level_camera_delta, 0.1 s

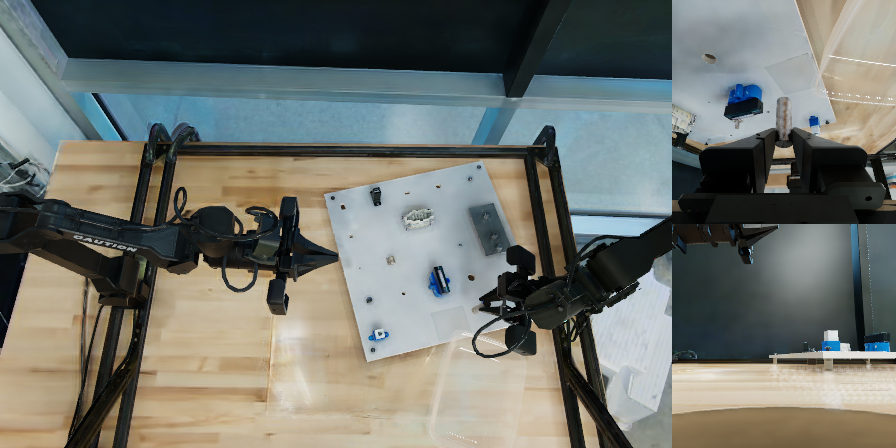R 284 912 256, -62 78 9, -16 -1 -99, 16. Camera 1043, 0 91 42, 100 -1 0

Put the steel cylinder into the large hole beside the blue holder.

R506501534499503504484
